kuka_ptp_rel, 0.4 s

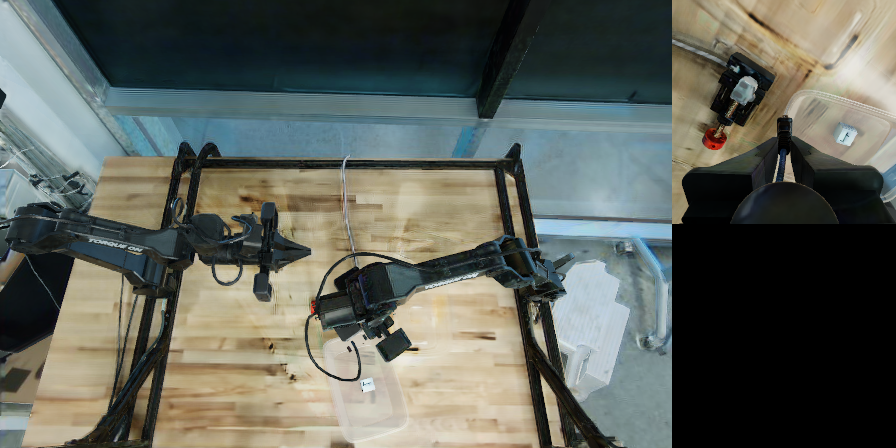R joints 15 127 123 -86 0 -19, 412 107 144, 1 0 -100, -56 83 -1, 10. Camera 474 301 1034, 1 -42 -91, -100 -2 -1

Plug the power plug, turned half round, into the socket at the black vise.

PTP_REL {A1 -3.93, A2 -0.25, A3 0.34, A4 -0.67, A5 0.06, A6 -11.22}
GRIP(0.0)
